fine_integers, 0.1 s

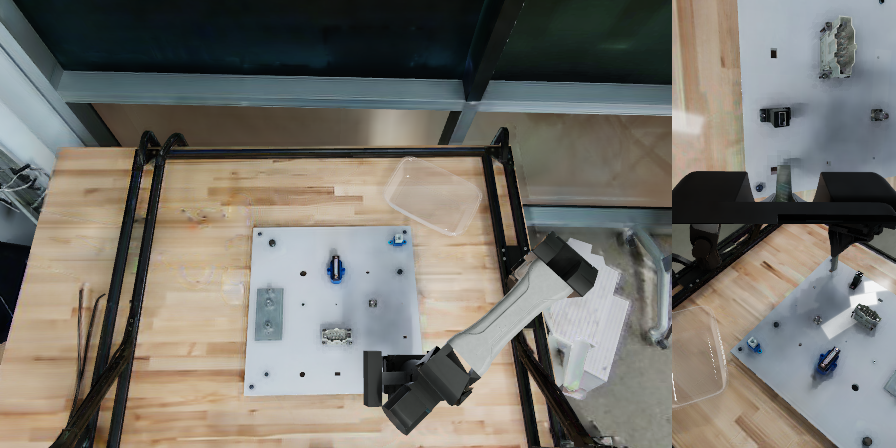R 276 199 93, 25 -20 -95, -2 -98 20, 13. Camera 451 306 1065, -2 -41 -91, -100 1 2
27559,19855,9275,29166,74,3680,1334

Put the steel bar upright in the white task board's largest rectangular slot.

27568,19856,9196,29140,99,3676,0
